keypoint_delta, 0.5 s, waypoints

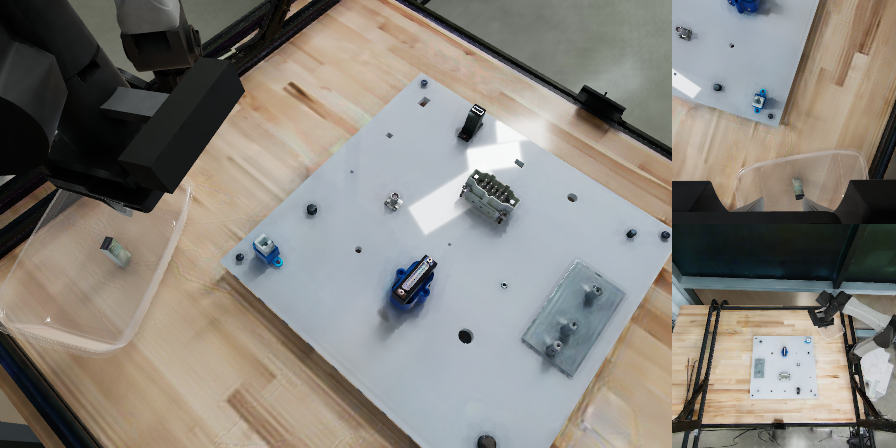R -185 373 222, 22 97 -14, -39 -4 -92, 38. Camera 534, 0 89 45, 100 0 0

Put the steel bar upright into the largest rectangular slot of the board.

R465526483456504527470509531
